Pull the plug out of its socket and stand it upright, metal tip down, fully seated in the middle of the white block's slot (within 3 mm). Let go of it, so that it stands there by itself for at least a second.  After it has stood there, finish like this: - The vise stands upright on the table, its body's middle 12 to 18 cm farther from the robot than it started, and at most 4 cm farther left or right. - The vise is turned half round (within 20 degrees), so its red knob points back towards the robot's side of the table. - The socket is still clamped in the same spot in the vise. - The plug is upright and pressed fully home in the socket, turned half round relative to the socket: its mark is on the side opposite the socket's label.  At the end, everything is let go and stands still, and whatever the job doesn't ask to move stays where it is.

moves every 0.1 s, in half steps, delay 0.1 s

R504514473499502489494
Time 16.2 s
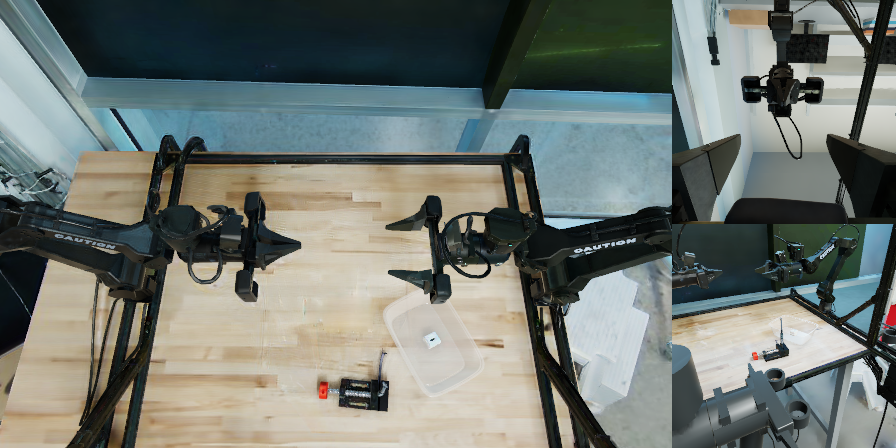C564 R523686328400500499501502400080

R506532447498502479494
R509538436497502472500
R507524462498502483500
R506524461499504485494
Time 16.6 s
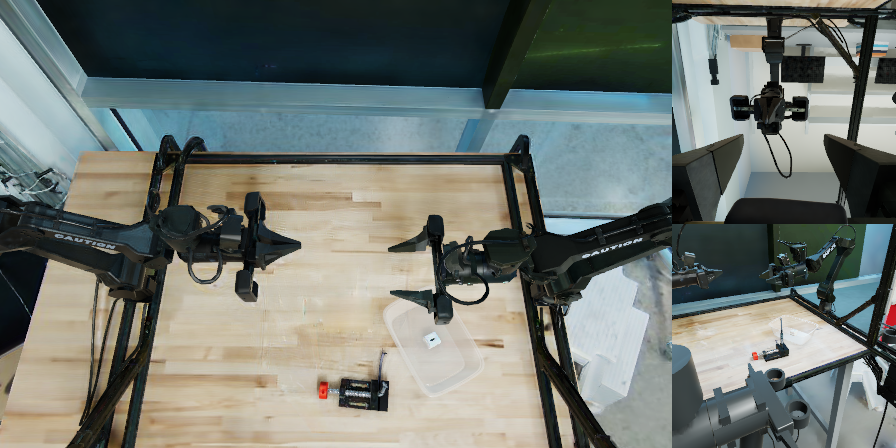C564 R525692317401514500500501400075

R507532449500504478494
R509536436499502473500
R506524463500502482500
R505524459501502484494
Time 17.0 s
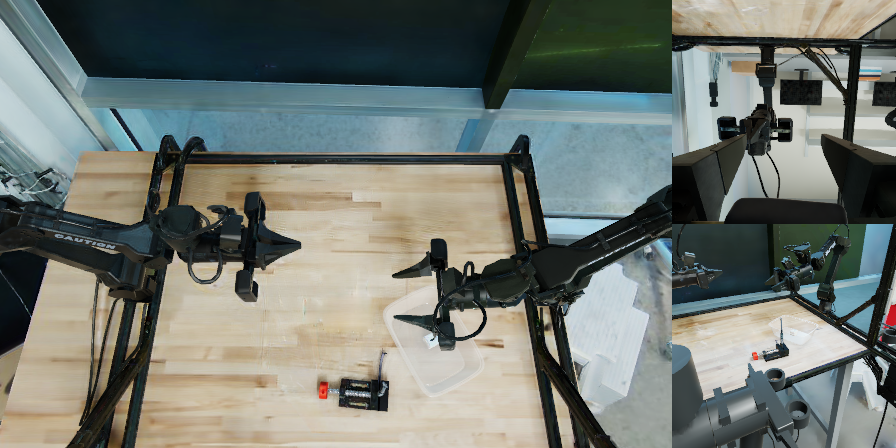C564 R527697307404528501499501400069

R506530447500504478494
R510538434499504473500
R506526461500502482500
R506526461499502485494
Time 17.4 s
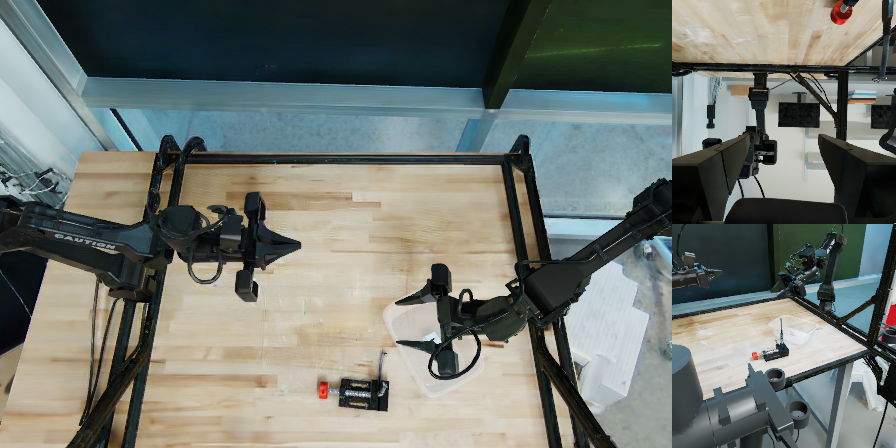C564 R528703297409541503497502400064

R507530449499502480494
R512538433499502473500
R505524459500502482500
R505524459500502482494
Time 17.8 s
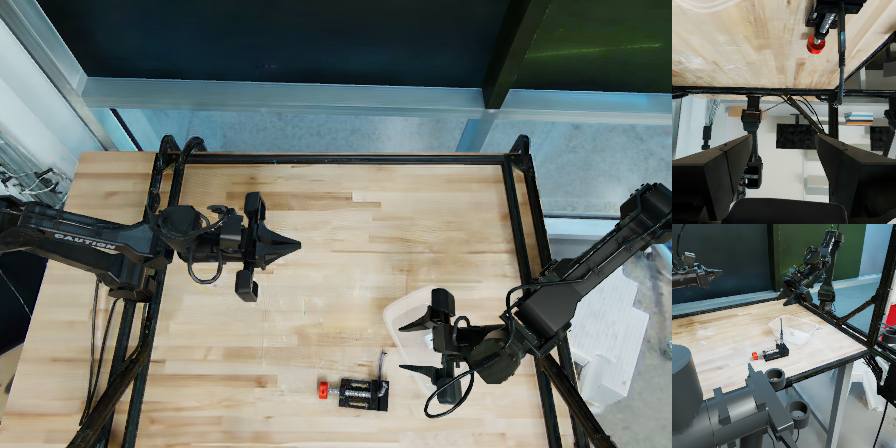C564 R530709287416553504497502400059

R507534449500504478494
R511538435498504474500
R507524462498502483500
R503532471499502480494
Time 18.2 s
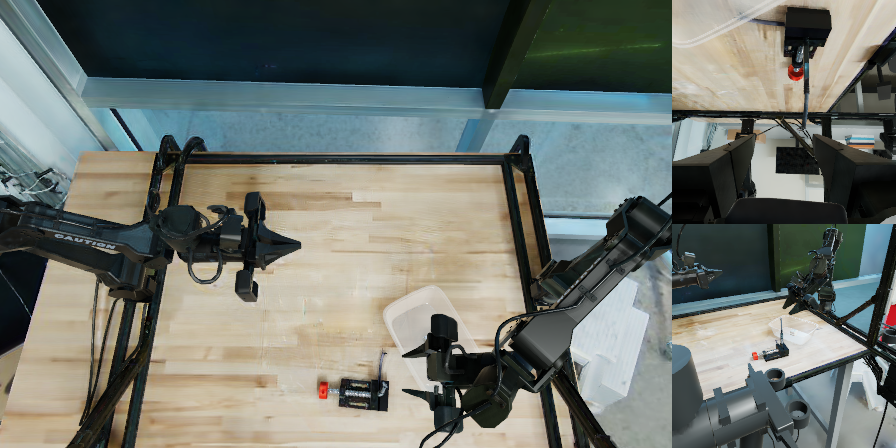C564 R532714277424565505495502400053

R500546470499502476494
R501548468499502476500
R501528481499500485500
R499524494499500489494
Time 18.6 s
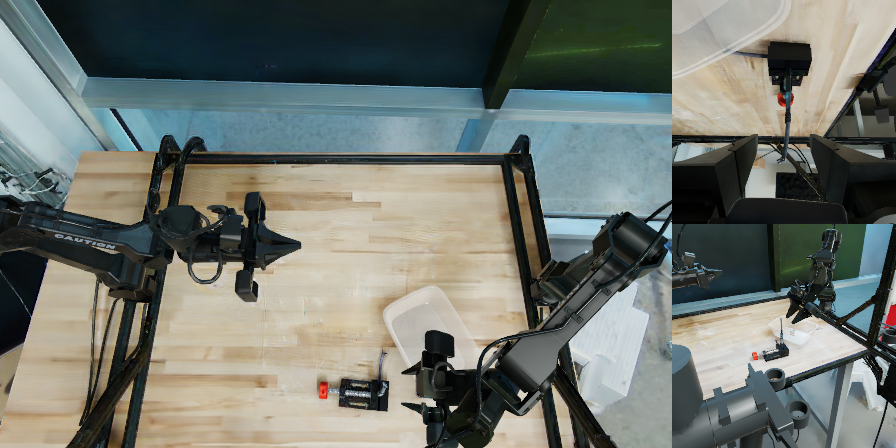C564 R532722272434575506494503400048

R497528499498500488494
R496530500500500487500
R497524499499500489500
R498520501501500493500
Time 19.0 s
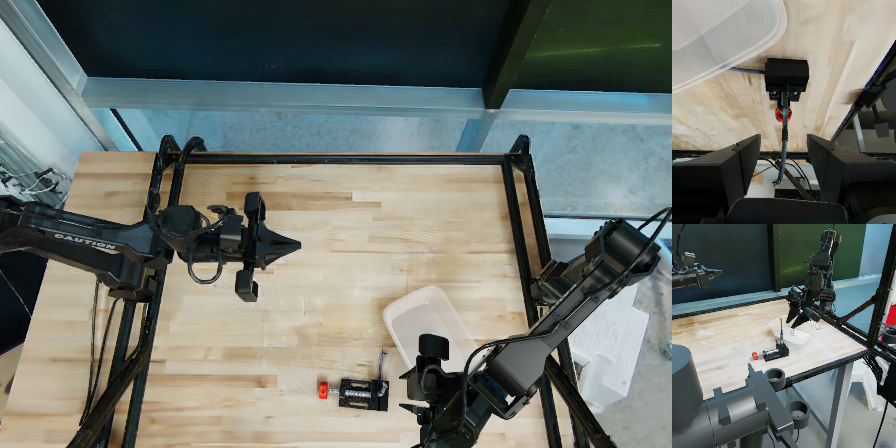C564 R531727272440580505494502400043

R498516501499500494500
R497512499500500496500
R497512499499500494500
R500514500499500494500
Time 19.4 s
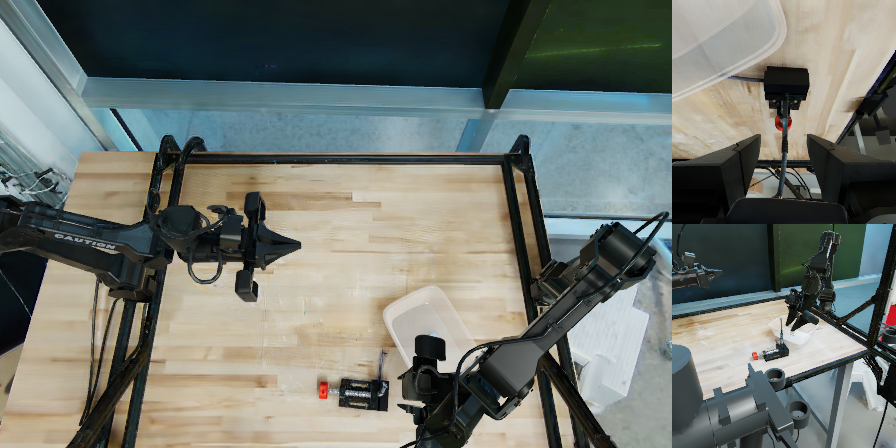C564 R531730272443582505494502400043

R500514500500502496500
R500510500
R500504500
hold
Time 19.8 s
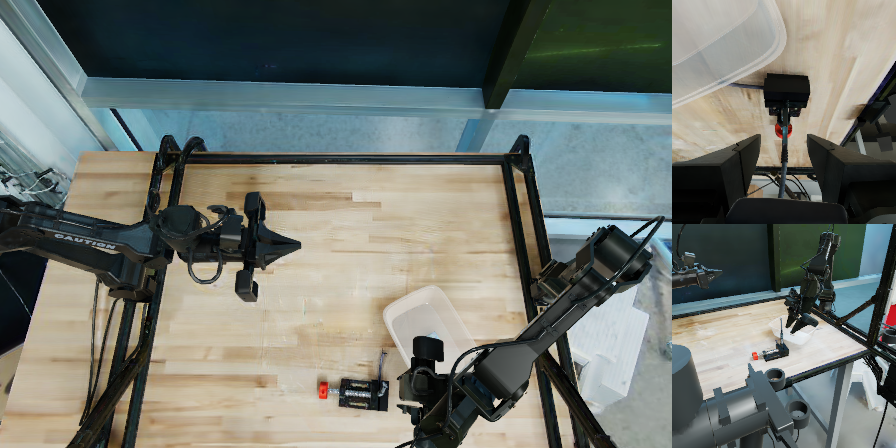C564 R531731272445583505494503400043

hold
hold
R481510503499500498489
R463518503500500500489
R461518503500500500485
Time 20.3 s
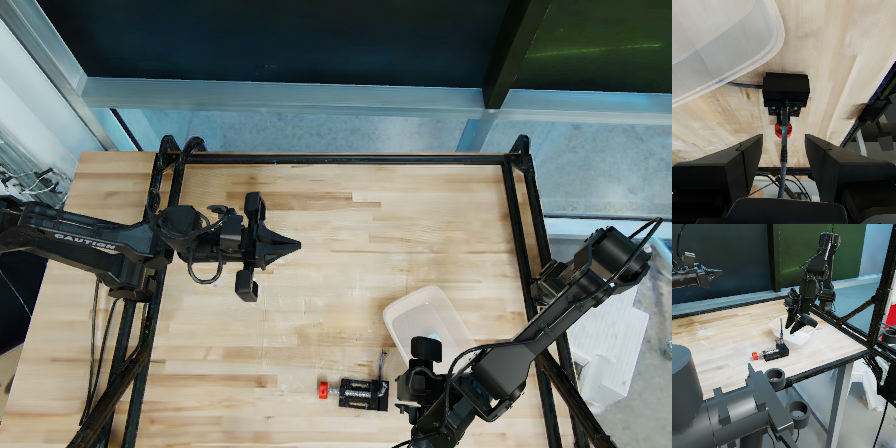C564 R528733273445583506493502400033

R466514500500498500490
R478508500500500500491
R487506500500500500495
R496502500500500500477
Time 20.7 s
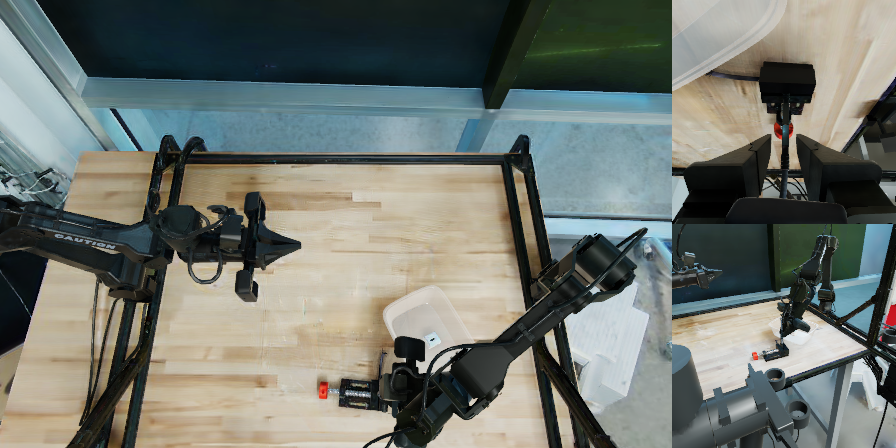C564 R523735273445583505494503400021

R500502500500500500479
R500500500500500500490
R500500500499500498495
R500500500500500500495
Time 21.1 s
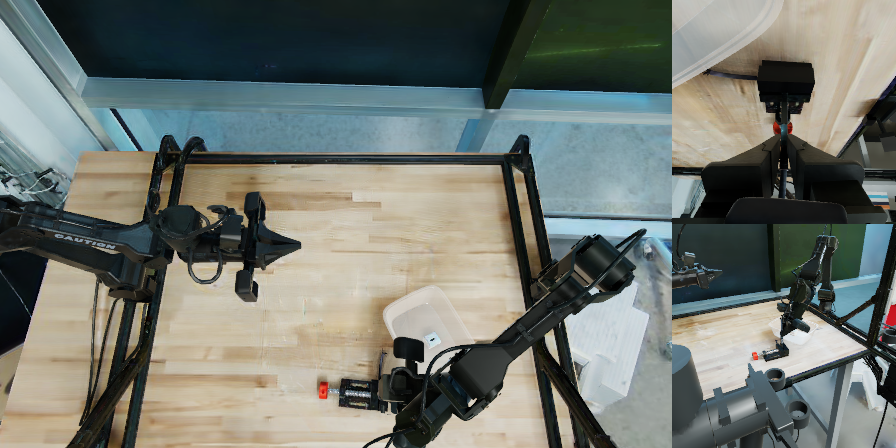C564 R523735273445583505494502400006

R500500500500500500495
R498492501
R494482501
R495470498
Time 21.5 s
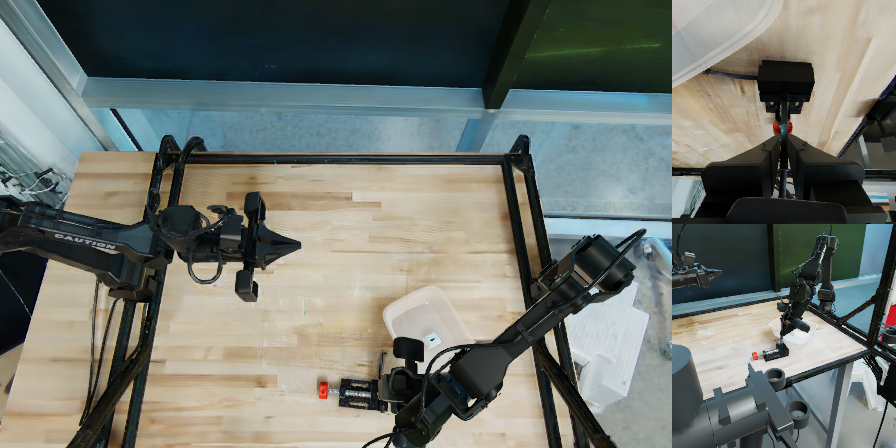C564 R523734273446584506494503400006

R495462498
R496474500
R496486497
hold
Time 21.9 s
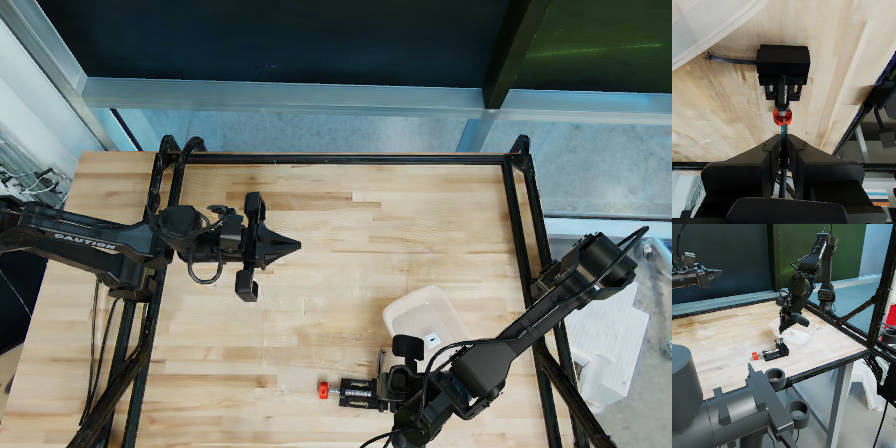C564 R522729273445583505494502400006

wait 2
R522498520500490500495
R544498540499480498495
R552502547501474497495
R553500545500474500495
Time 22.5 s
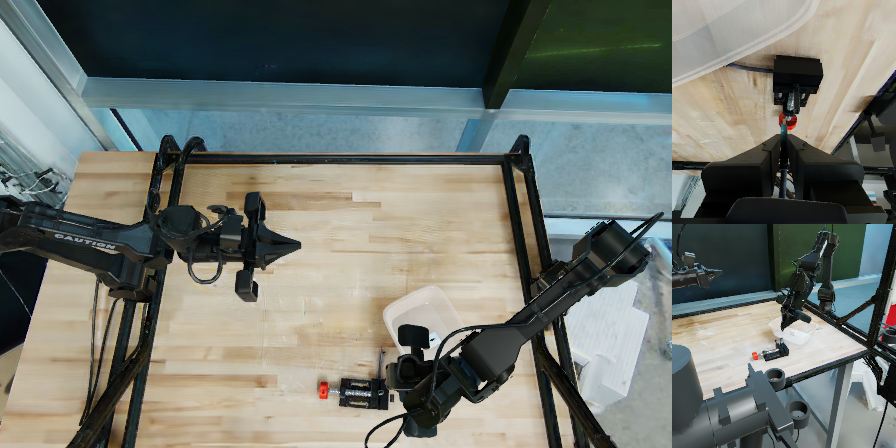C564 R528729279446584499505502400006

R555500548500474500495
R553500545499476498495
R551500545501476497495
R554500546502474499495
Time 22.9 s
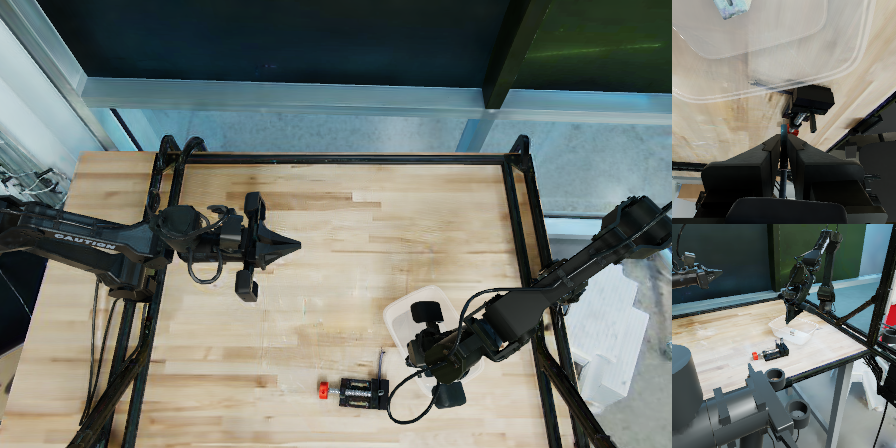C564 R539728288448584489521501402006

R554502546500474500495
R553510545499474498495
R555516545499474498495
R545516538500480500495
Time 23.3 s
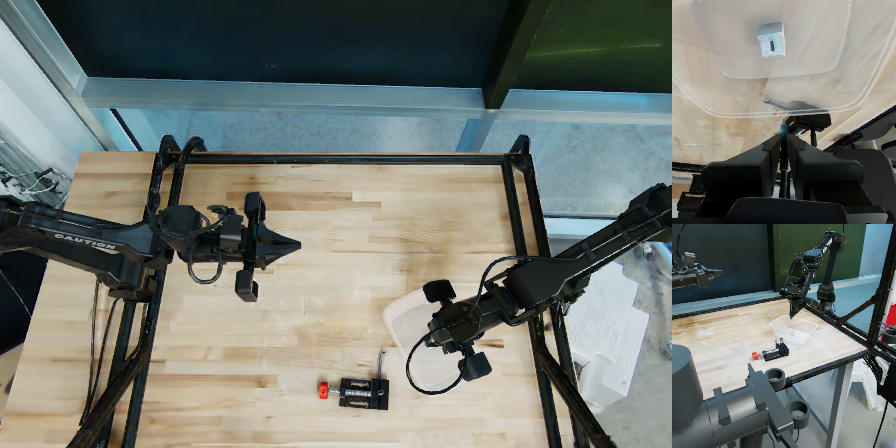C564 R548729296450585481536501407006

R528532524502488499495
R515542510500494500495
R510544506499496498495
R505526504
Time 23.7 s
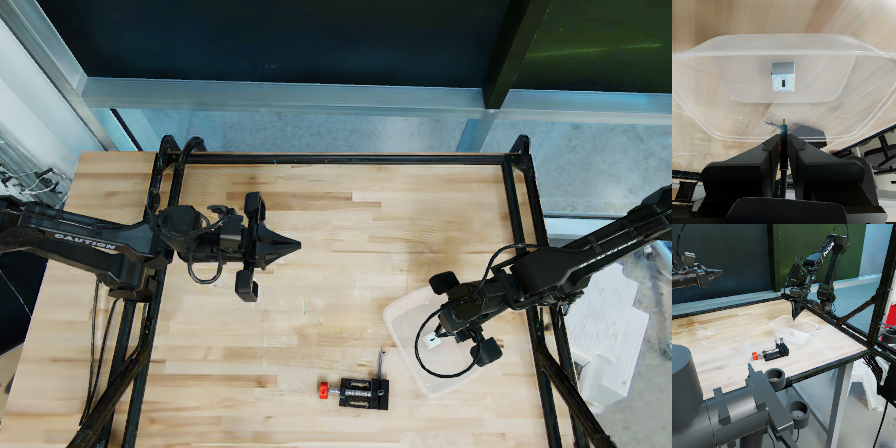C564 R553736301452585477544500410006

R503520501
R500522500
R500522500
R502518499
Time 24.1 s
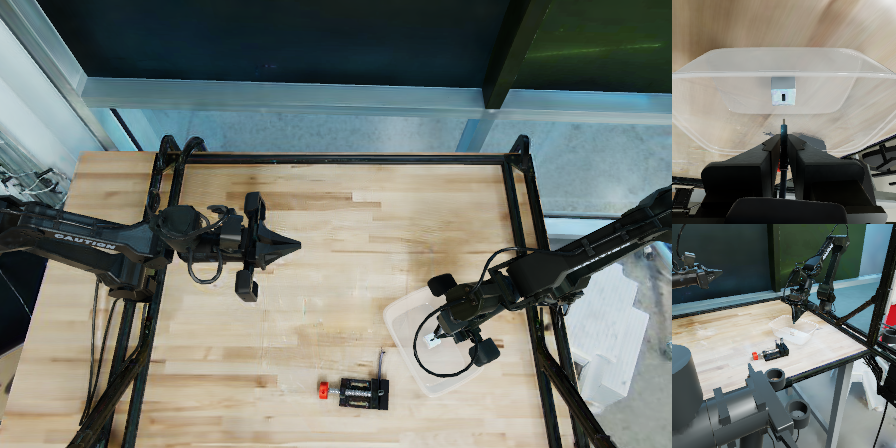C564 R553740301453585477544500410006

R502516499
R502514499
R503514501
R501512502
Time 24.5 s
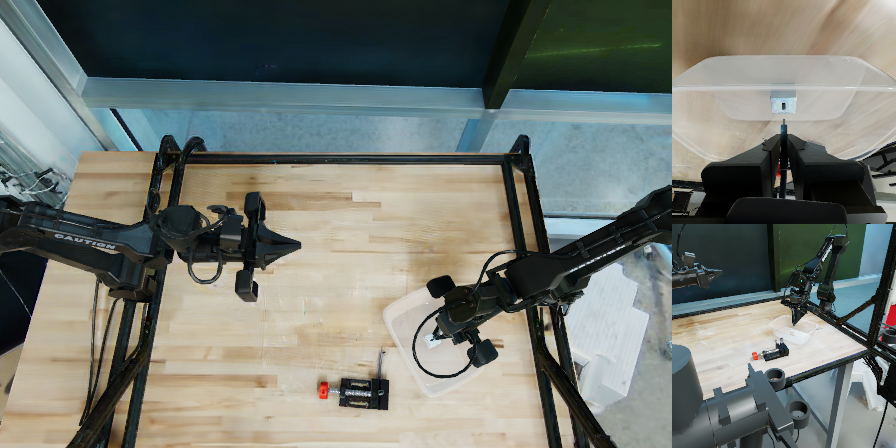C564 R553742301453585477544500410006

R500512500
R500508500
hold
hold
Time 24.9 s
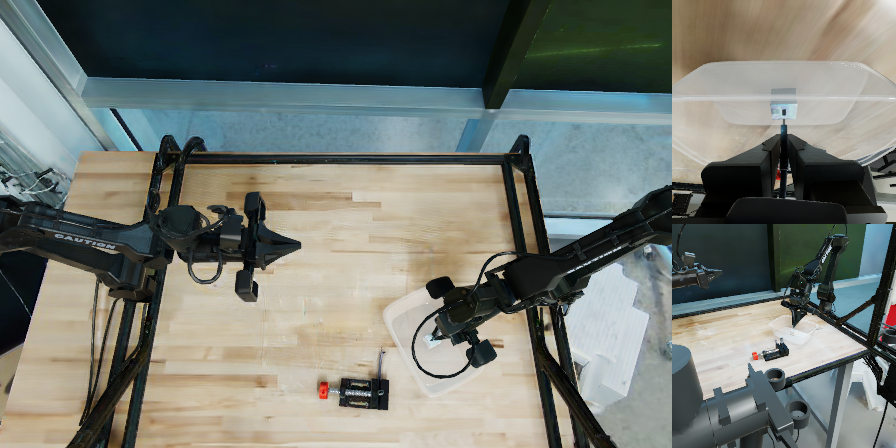C564 R553744301453585477544500410006

hold
R502506499
R500512500
R500510500
R500506500
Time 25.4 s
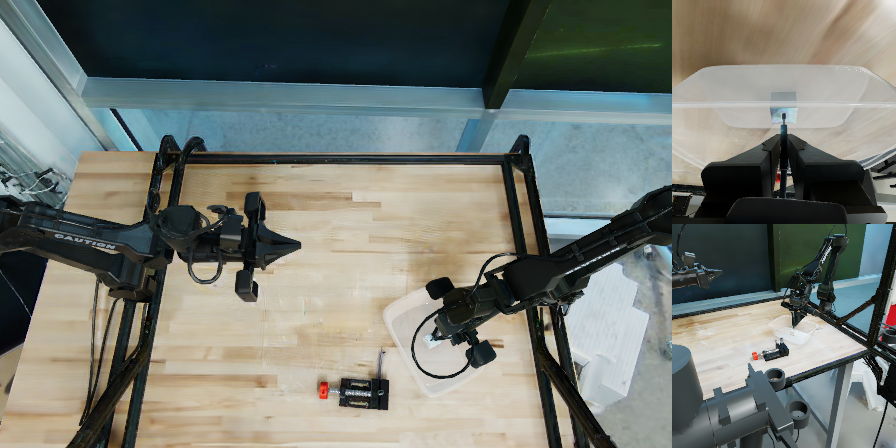C564 R553746301453585477544500410006

R502508499
R500510500
R500510500
R500510500
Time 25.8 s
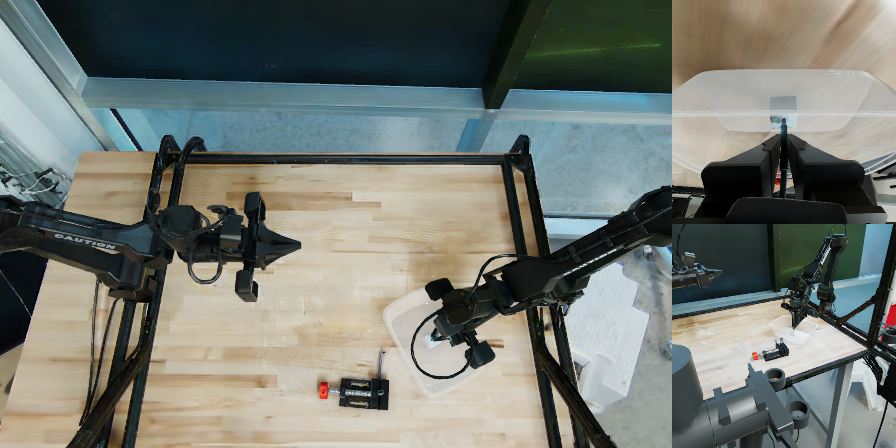C564 R553747301453585477544500410006

R501512502
R503512501
R500506500
hold
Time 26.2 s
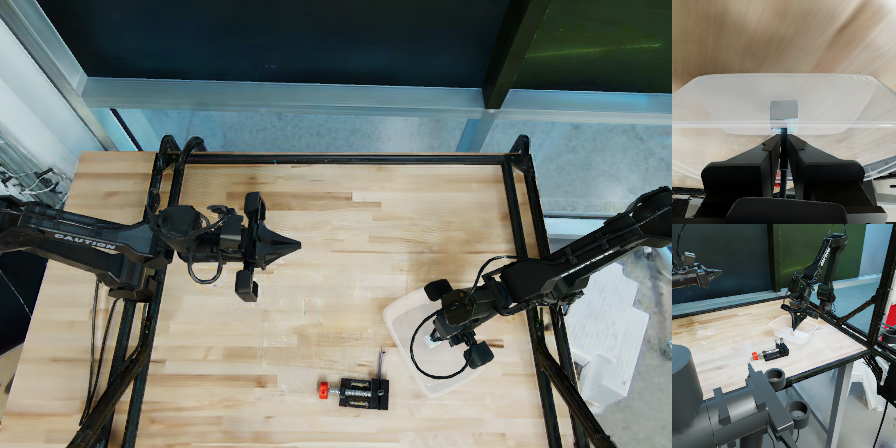C564 R553748301452585476544500410006

hold
R503504501
R503504501
hold
R502502499500500500523
R503502501500500500523
R503502501502500499517
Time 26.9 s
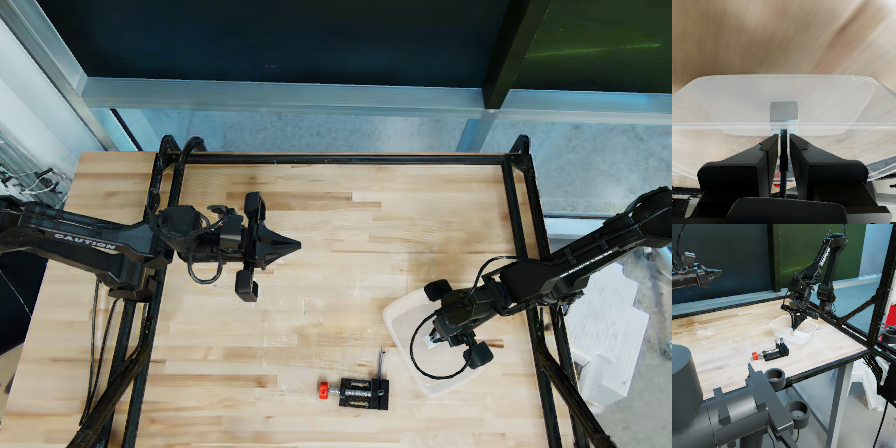C564 R553749301453585477544500410017

hold
hold
hold
hold
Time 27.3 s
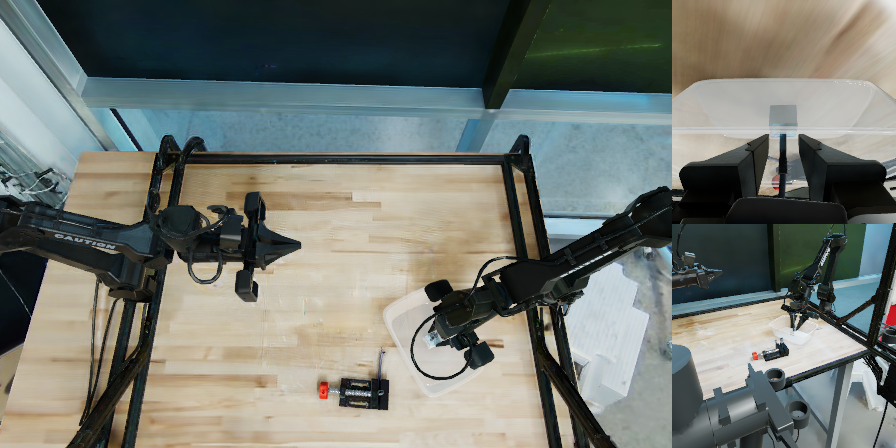C564 R554749302453585477544500410027

R502458499500500500505
R505418502500500500505
R495400496501504497510
R487406489502510495507
R458438463505520488515
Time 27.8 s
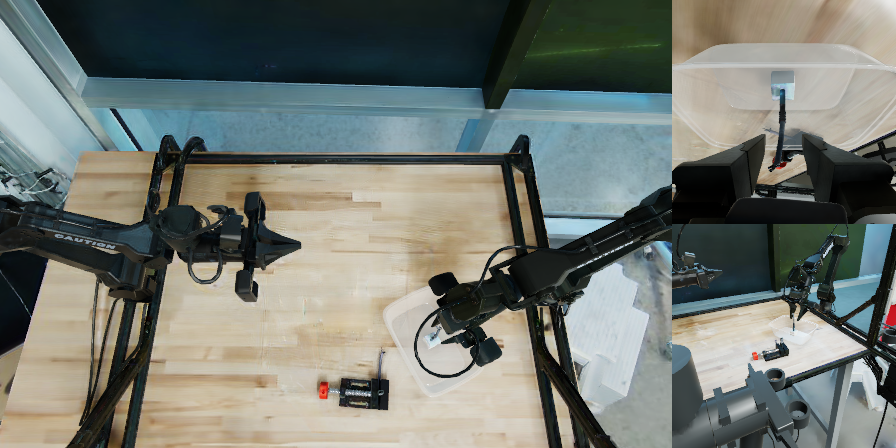C564 R552732300453586479542500409037

R435472446508530480511
R423494439508534477517
R421498440506536477511
R422500437506534477517
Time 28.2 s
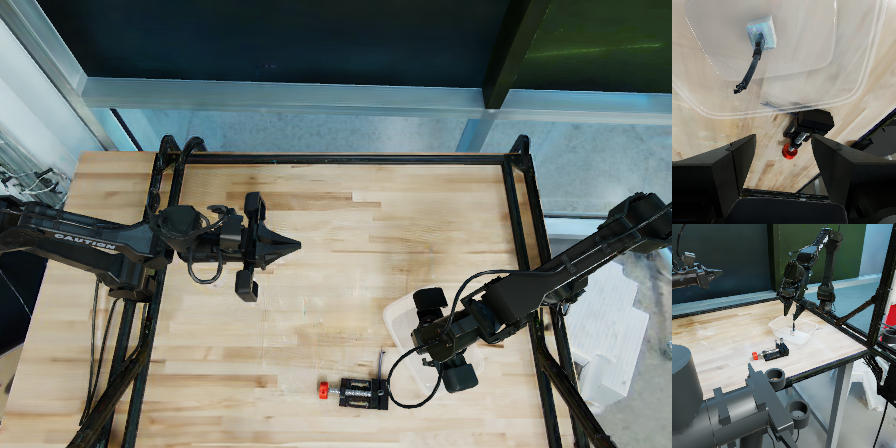C564 R538729289463593493522501402057

R422500437503534476511
R424506436502534474516
R425510440501534472511
R440534459499522464508
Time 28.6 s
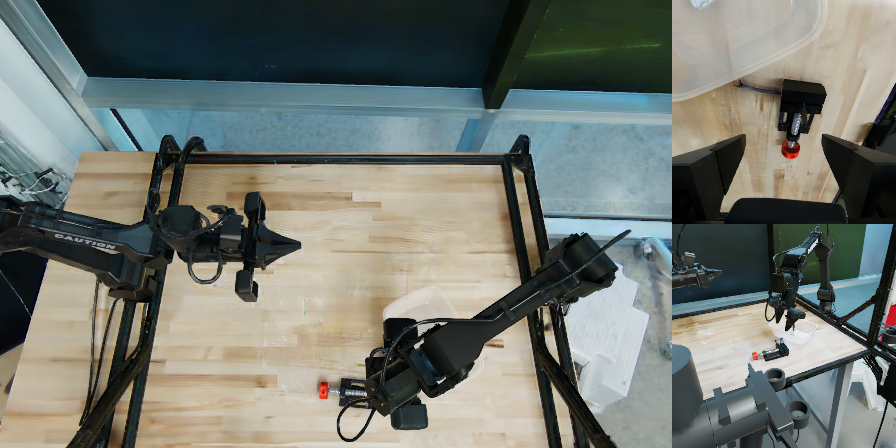C564 R525730278478597502501502400073

R457556478497510456500
R479542495498504470500
R497514499499502489500
hold
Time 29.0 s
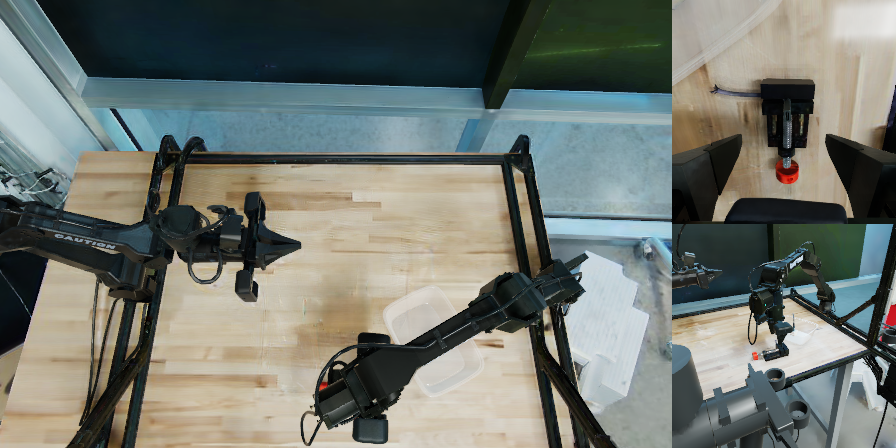C564 R517738274500600502493502400078

hold
hold
hold
R504526500502500495500
R509550500501500488500
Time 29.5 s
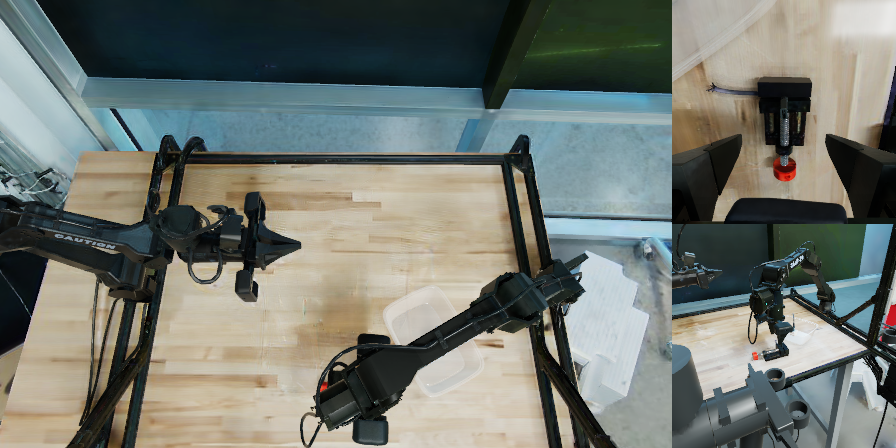C564 R518738274500600502493502400078

R511562499500500487500
R509556500498500488500
R506536499498498492500
R506530499
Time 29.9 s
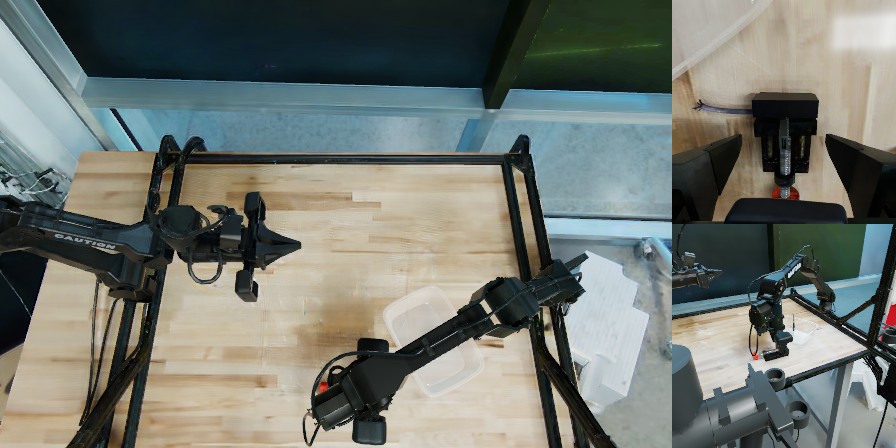C564 R519748274508600502492502400078

R506526499501500497500
R505526497
R502514499
R502510499
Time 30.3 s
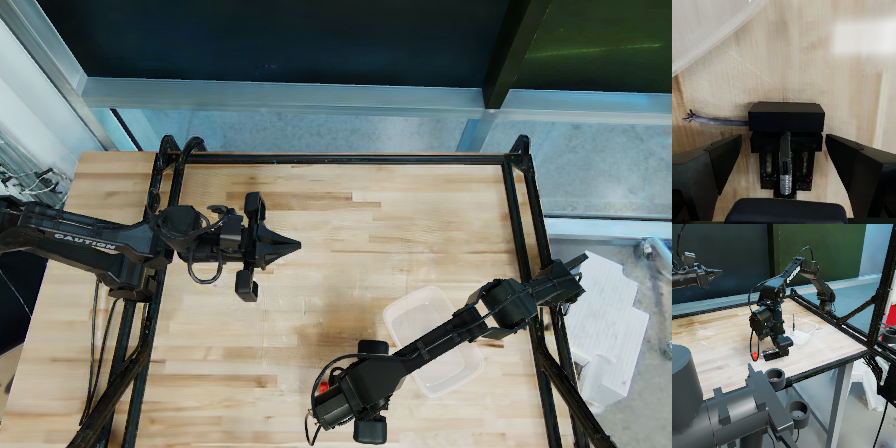C564 R520753274510600502493503400078

R502508499
R502506499499500498465
R502502499499500498465
R500500500500500500476
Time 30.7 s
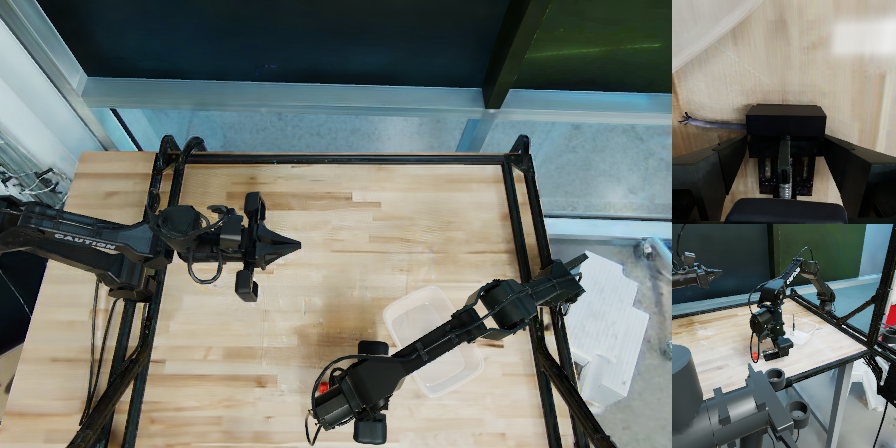C564 R521754274510599502493502400059

R500502500500500500486
R500502500500500500486
R501500497500500500486
R497488499
R494476501
R496482500
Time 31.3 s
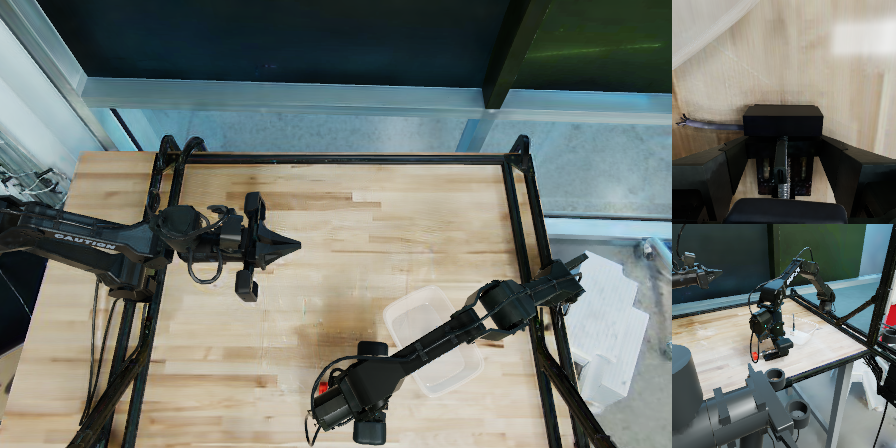C564 R520753274511599502493503400059

R497490499
hold
hold
hold
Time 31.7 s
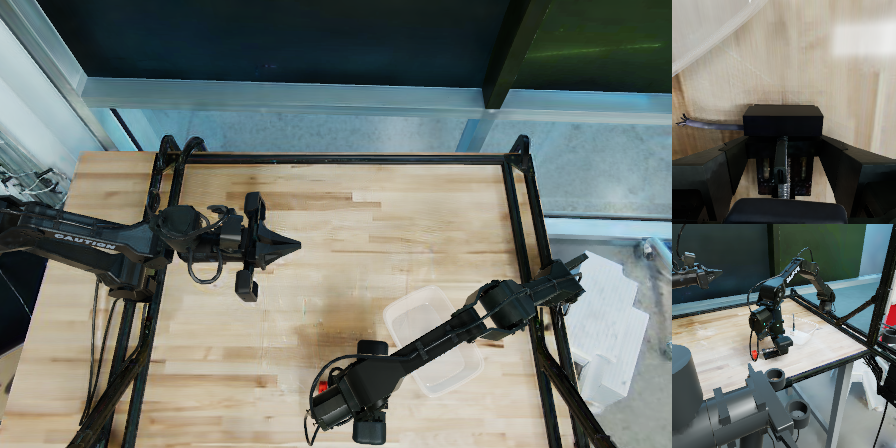C564 R520752274511599502492503400059

R498498501498484501490
R498498505498470501490
R497498508500458500490
R498498510500456500490
R498498510500452500490
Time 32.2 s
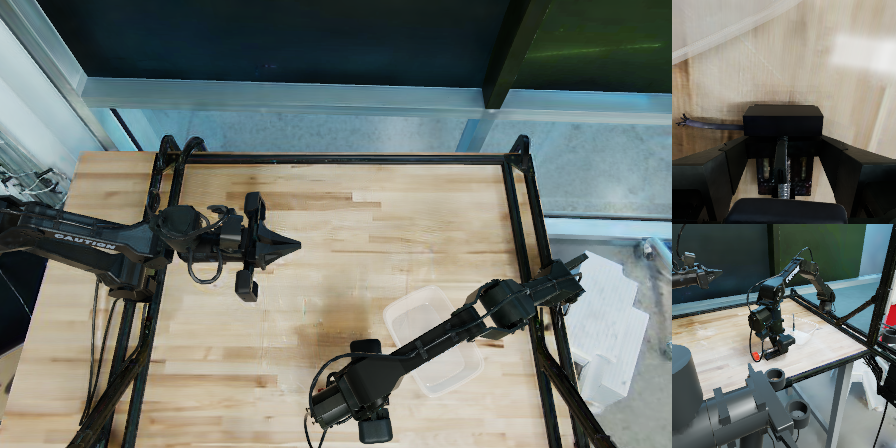C564 R520752274510599502513501401059

R498500513500450500490
R499500512500446500490
R499500512500444500490
R498500510502442499490
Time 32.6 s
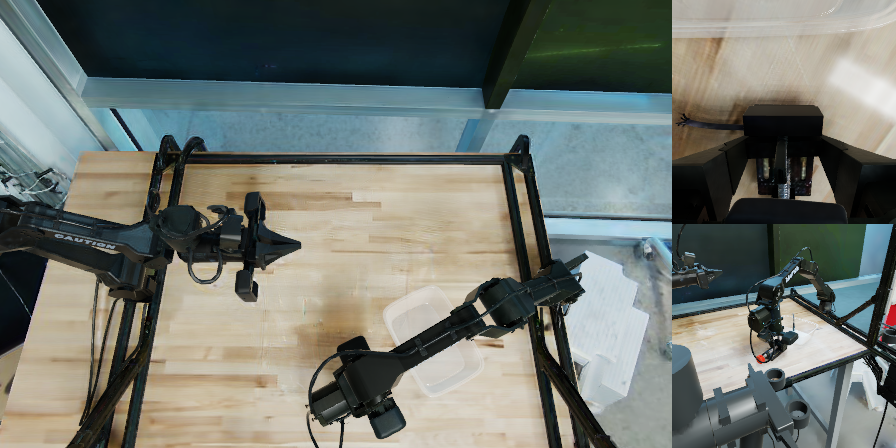C564 R520752277510599505551499414059

R497498511501440502490
R497498508501438502490
R499500507502438499490
R497498504502436499490
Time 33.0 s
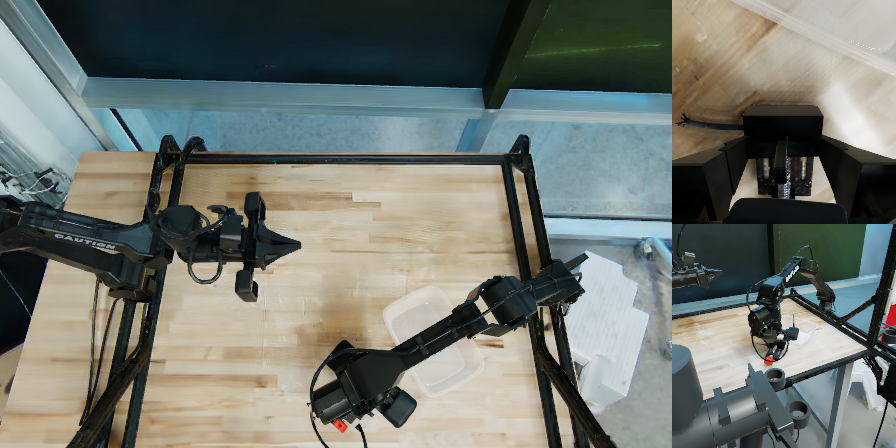C564 R519752279508599508582498443059

R498498501500434500490
R497500499500434500490
R498500501500434500490
R498500501503432501490
